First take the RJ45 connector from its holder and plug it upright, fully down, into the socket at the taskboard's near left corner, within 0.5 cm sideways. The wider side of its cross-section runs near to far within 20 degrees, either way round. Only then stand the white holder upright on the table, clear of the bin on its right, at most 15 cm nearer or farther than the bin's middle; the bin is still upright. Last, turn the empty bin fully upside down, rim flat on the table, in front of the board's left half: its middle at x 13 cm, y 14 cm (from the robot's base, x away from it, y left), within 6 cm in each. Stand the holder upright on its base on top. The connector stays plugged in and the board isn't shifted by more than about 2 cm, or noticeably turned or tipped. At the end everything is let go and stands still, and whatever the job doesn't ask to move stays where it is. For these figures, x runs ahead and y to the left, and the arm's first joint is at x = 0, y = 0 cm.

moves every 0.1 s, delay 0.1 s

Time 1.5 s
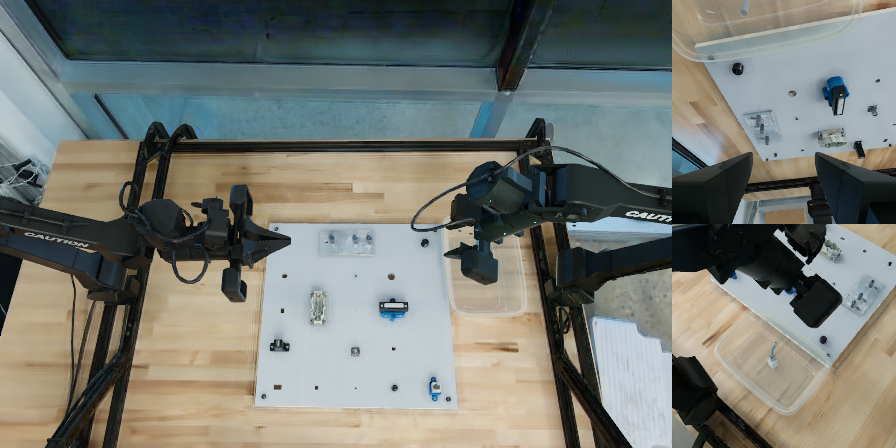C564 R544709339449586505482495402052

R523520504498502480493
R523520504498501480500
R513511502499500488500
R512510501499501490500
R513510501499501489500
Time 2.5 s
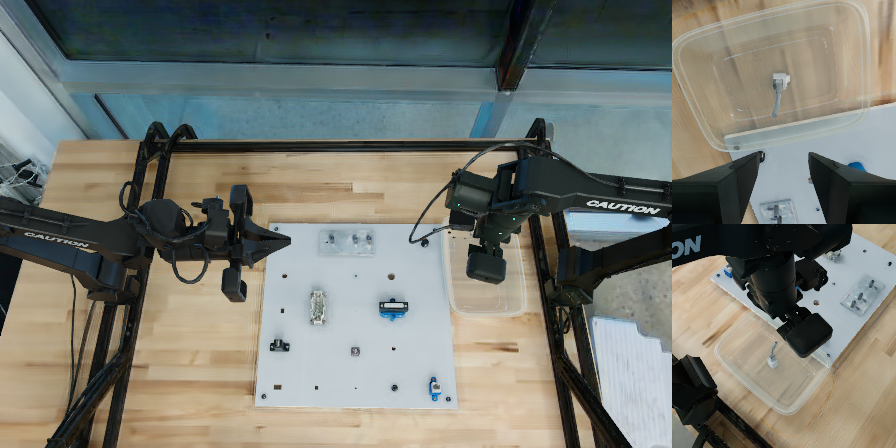C564 R559721341489599501478499403039

R506505501500501495500
R505504501500500496500
R505504501499500496500
R505505501499500495500
R504504501500500496500
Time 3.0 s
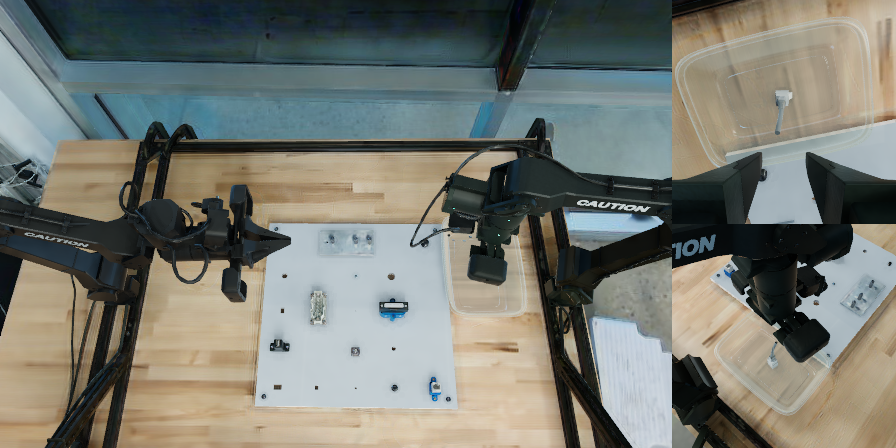C564 R562723341498600500477499403037

R503502500
hold
hold
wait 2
R505515499500500500493
R510529497500500500493
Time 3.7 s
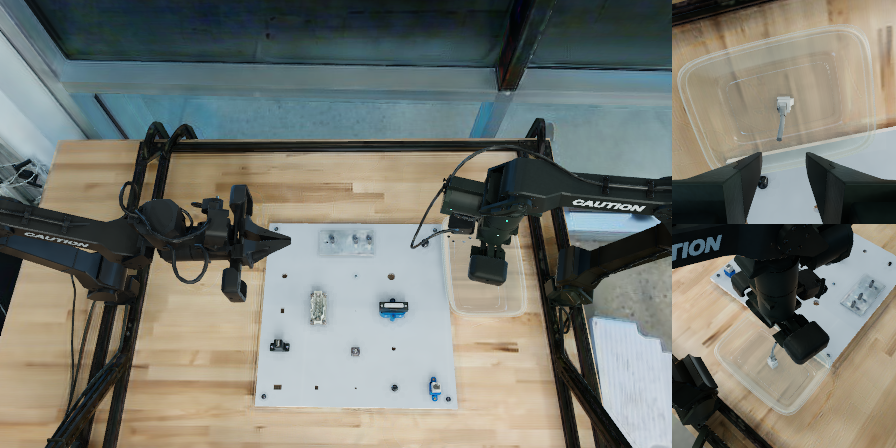C564 R564724341501600500477500403035

R510531497
R507531498
R504532499
R503525499
R501515499
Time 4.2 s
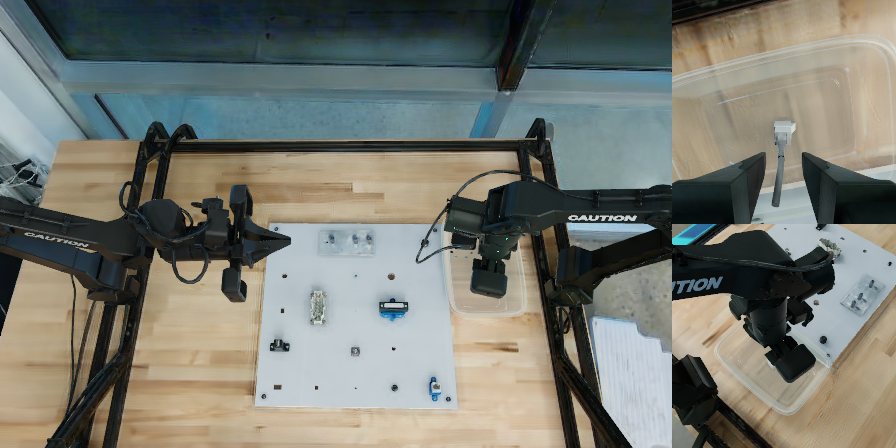C564 R567740340500600500477500403030

R500511500
R499508500
R499505500
R500503500
hold
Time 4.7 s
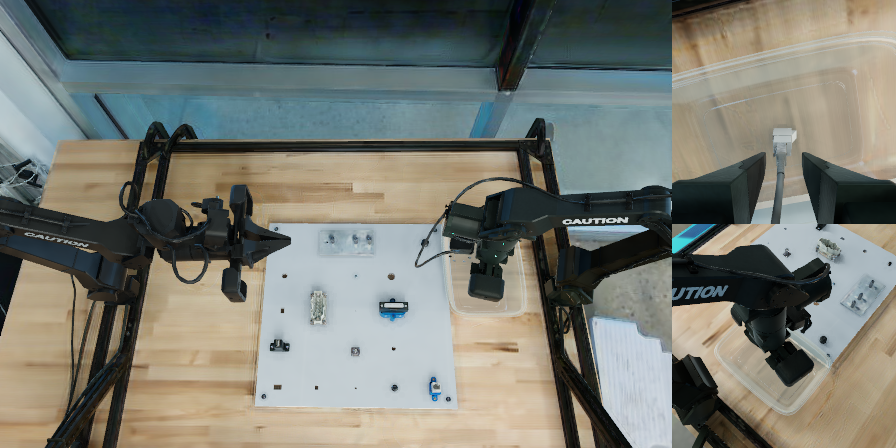C564 R567744339501600500477500403030

R501501500500500501470
R500500500500500501470
R500500500500500500482
R500500500500500500492
R500500500500500500492
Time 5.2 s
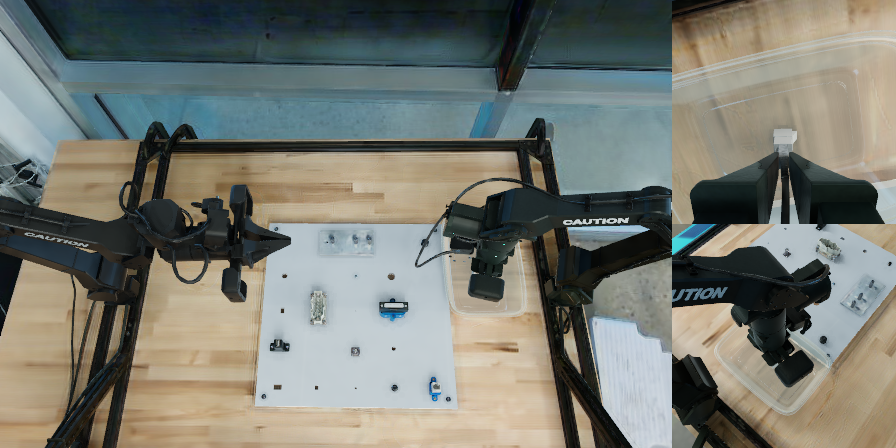C564 R567744339500600500477500403008

R500500500500500500492
R500496500
R500493500
R500481500
R500470500
R500479500
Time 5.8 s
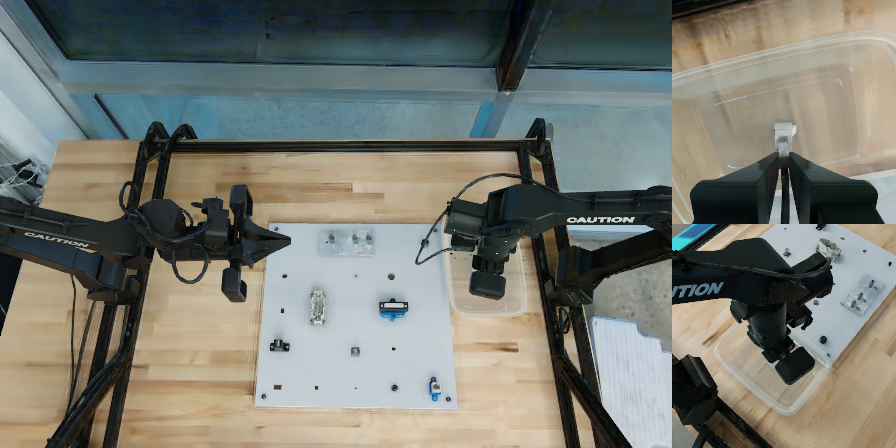C564 R567739340500600500477500403008

R500493500
hold
hold
hold
R493485484501499501492
R487471469502497501492
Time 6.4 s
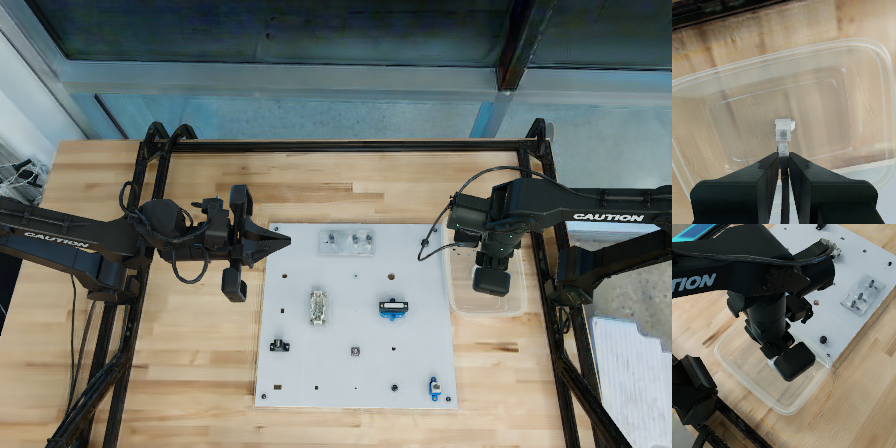C564 R567735339500600500478500403008

R484478464503497502492
R485493466503497502492
R484500466503497502492
R489499478502498501492
R489500478502498502492
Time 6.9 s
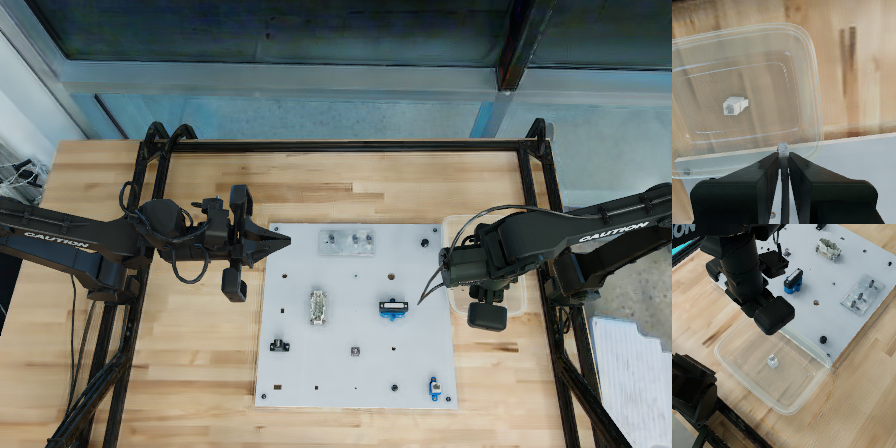C564 R560728322497600505483505402008

R487500473503497502492
R485499466503496502492
R490499478502498501492
R490500478502498501492
R487500472503497502492
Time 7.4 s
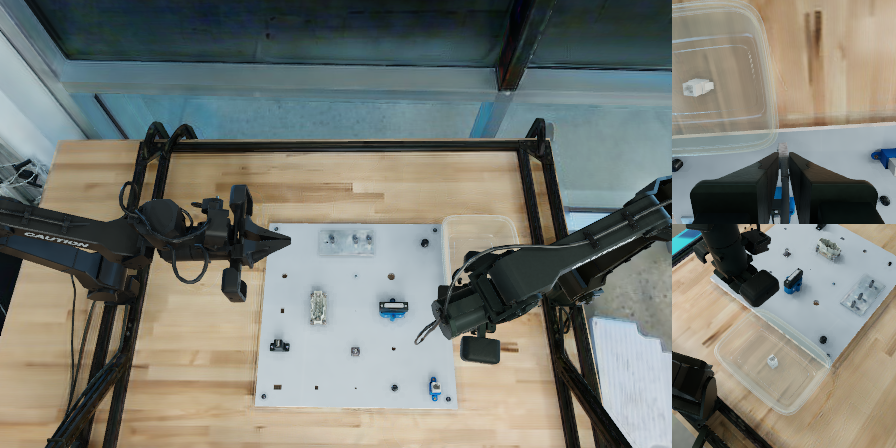C564 R554728310495599510488509401008

R484499466503496503492
R489500477502498502492
R489500478502498501492
R487500472503497501492
R485499468503496502492
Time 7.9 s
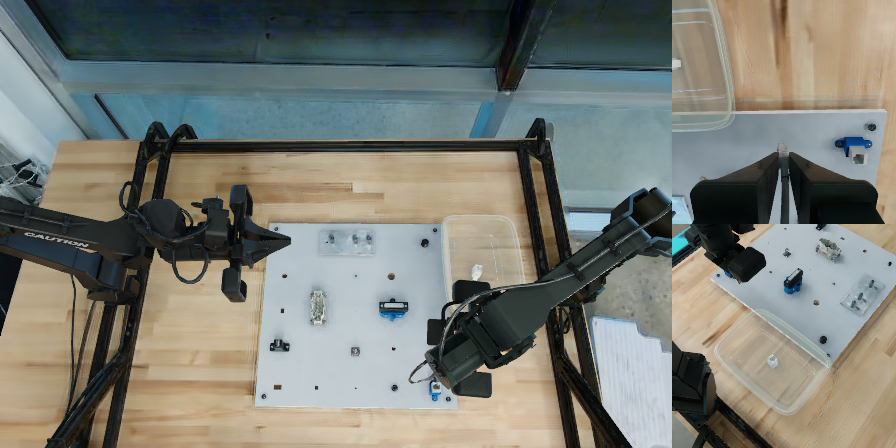C564 R547729297491599514493513401008

R489499478502498502492
R491501482
R493503483
R493503484501499500492
R494502487
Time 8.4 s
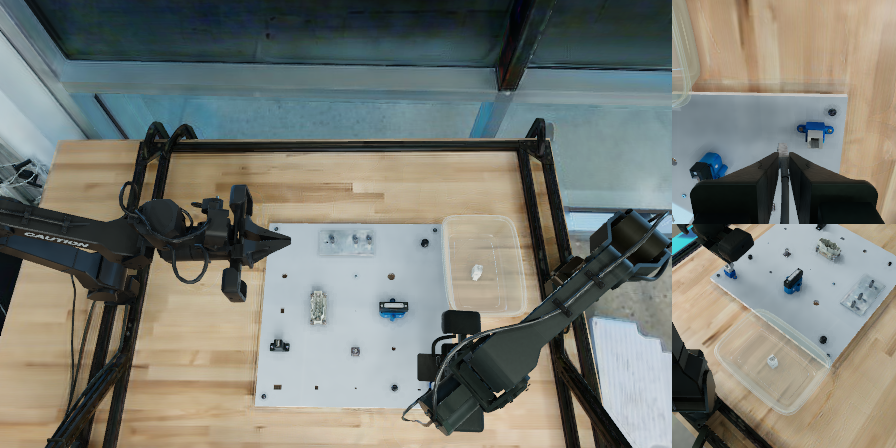C564 R542729286489598516495516401008

R495502490
R496501492
R497501493
R498501494
R498501494
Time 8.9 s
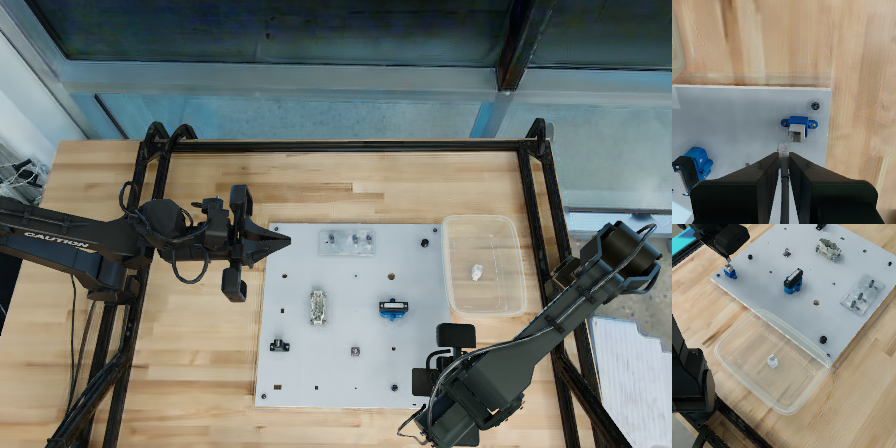C564 R540730281489598517496517401008

R497500494500499501492
R497501495
R498501496
hold
hold
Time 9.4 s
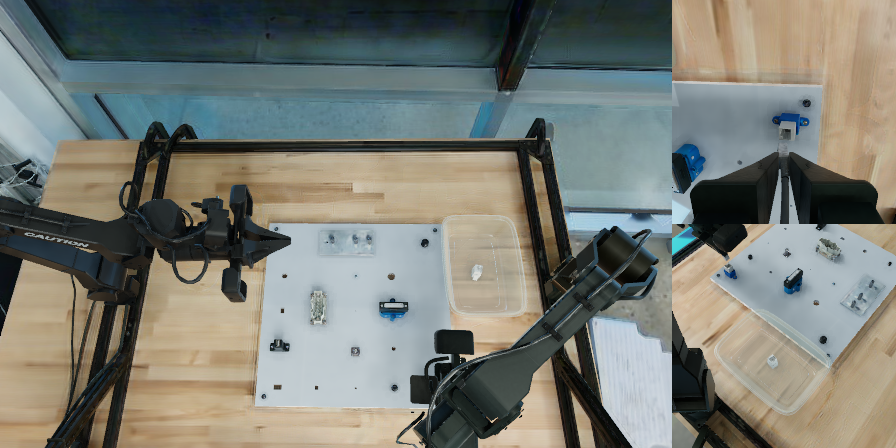C564 R539731279488598517497517401008

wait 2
R500502500
R500505500
R499506500
R499504501
R499504501
R498504500
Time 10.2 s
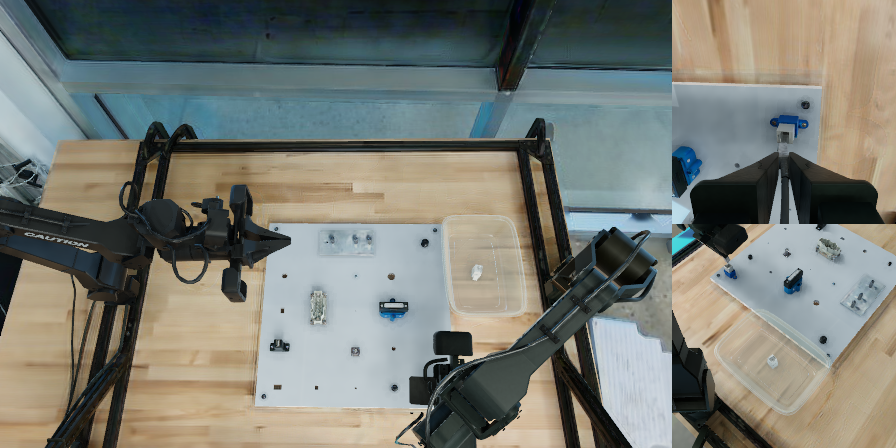C564 R539733279488598517497517401008

R499505500
R499504500
R500504500
R499505500
R499504500
